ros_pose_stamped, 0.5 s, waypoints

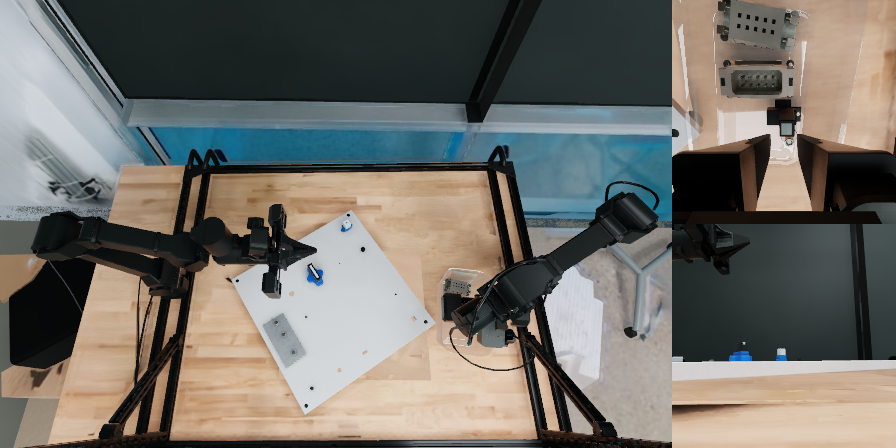R 160 94 76, 0 -1 -100, -100 6 0, 20. Camera 478 300 1028, 2 -43 -90, -100 -1 -1
pose: {position: {x: 0.1603, y: 0.0940, z: 0.0760}, orientation: {x: 0.687, y: -0.727, z: 0.005, w: 0.002}}
gripper: {position: 0.0200}

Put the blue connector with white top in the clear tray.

pose: {position: {x: 0.2105, y: 0.0744, z: 0.1160}, orientation: {x: 0.656, y: -0.754, z: 0.008, w: -0.024}}
gripper: {position: 0.0192}
